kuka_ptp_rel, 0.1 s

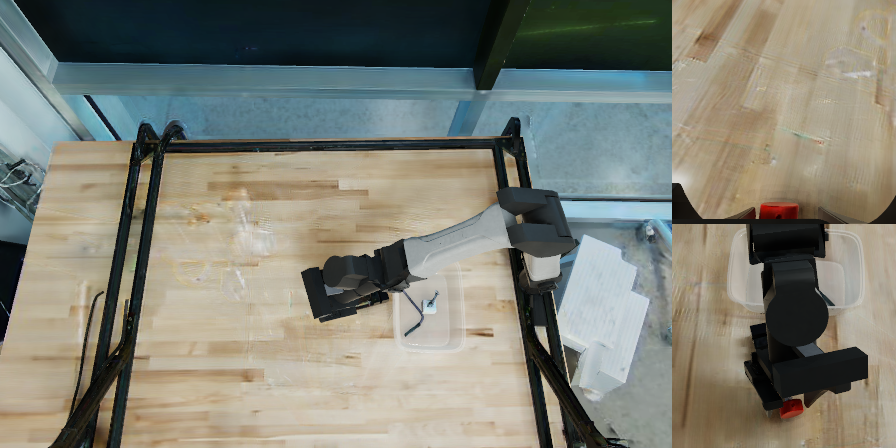R joints 6 110 68 -6 0 -14, 461 40 36, 66 7 -75, 28 -95 15, 53. Camera 446 316 1076, -1 -40 -92, -100 1 0

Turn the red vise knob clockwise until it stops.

PTP_REL {A1 -1.92, A2 0.76, A3 1.19, A4 -1.13, A5 -4.35, A6 0.86}
GRIP(54.5)
